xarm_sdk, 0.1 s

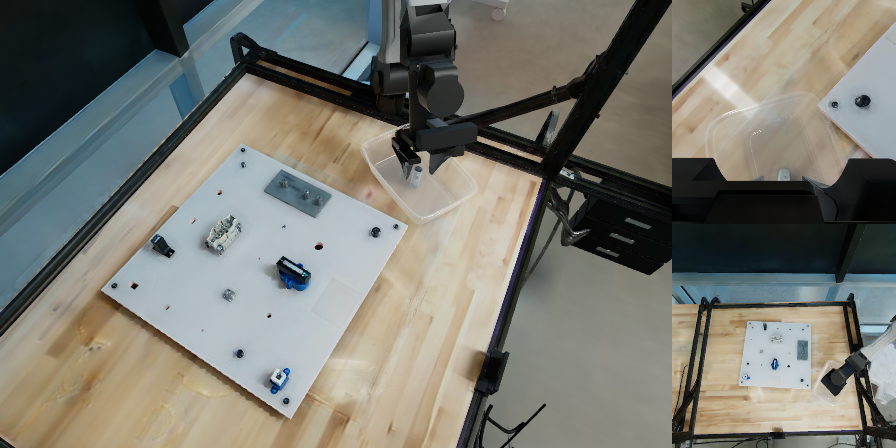R 175 129 50, 36 30 -88, 63 -77 -1, 48. Camera 733 231 712, -48 -24 -84, -45 89 0
arm.set_servo_cartesian([175.2, 129.1, 50.3, -179.5, -28.2, 39.1])
arm.set_gripper_position(551)

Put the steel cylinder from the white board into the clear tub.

arm.set_servo_cartesian([172.7, 126.7, 60.7, -179.4, -27.7, 38.5])
arm.set_gripper_position(549)
